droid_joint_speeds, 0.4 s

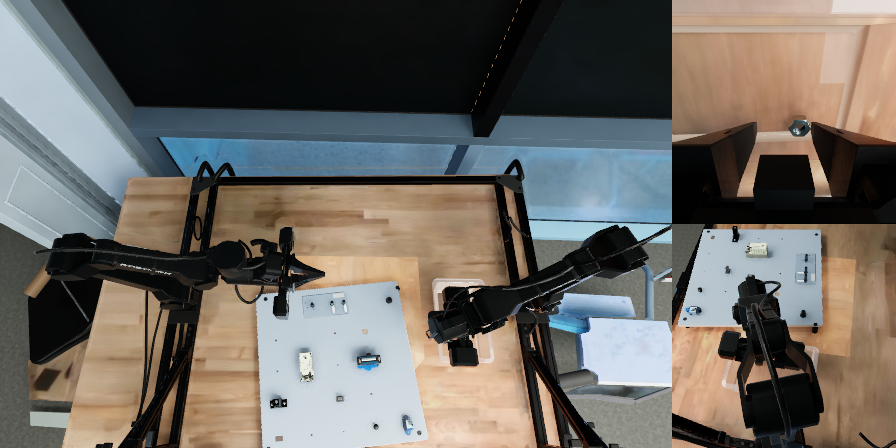R joints 21 82 39 -41 -1 21, 214 86 28, 11 6 -99, -1 100 6, 46. Camera 489 262 1089, 2 -41 -91, -100 -2 -1

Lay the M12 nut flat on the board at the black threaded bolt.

[0.05, 0.01, 0.01, 0.02, -0.04, 0.05, 0.42]
